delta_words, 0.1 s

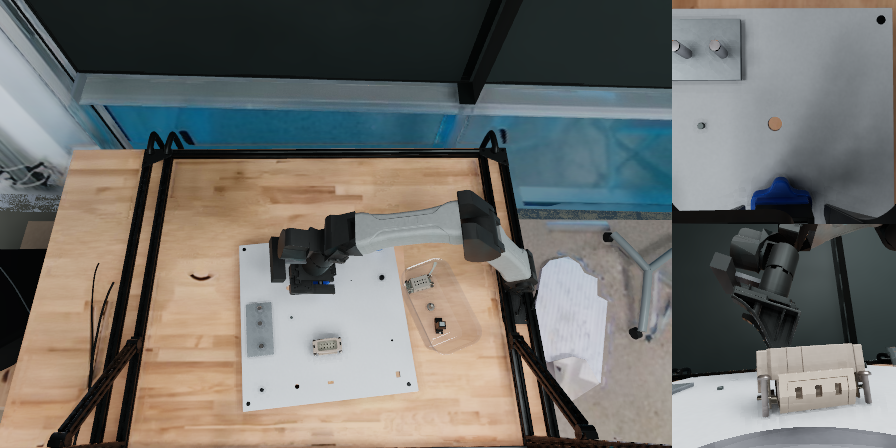R -24 998 309, -34 94 -3, -11 0 99, 68. Camera 1061, 1 91 41, 100 -1 0

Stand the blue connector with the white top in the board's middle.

R tipaway 0 close 39
